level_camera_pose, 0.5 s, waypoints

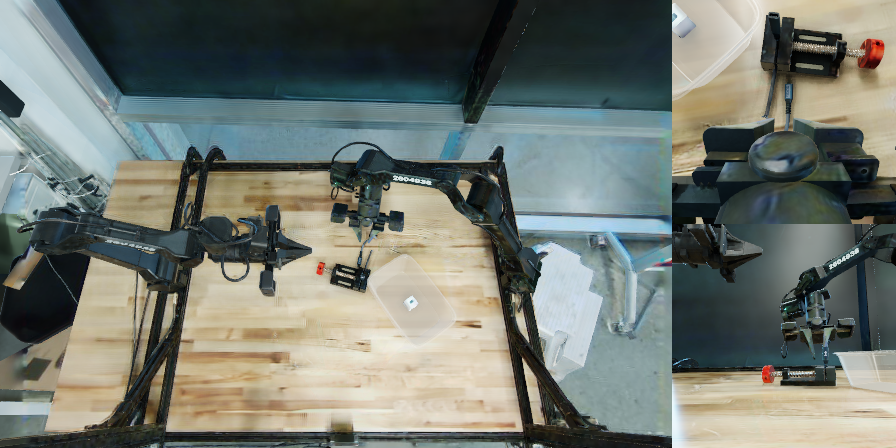R 78 979 402, -5 88 -46, -99 3 17, 19. Camera 1040, 0 91 41, 100 0 0
R519745350495588454401503517019

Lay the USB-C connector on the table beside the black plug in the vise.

done
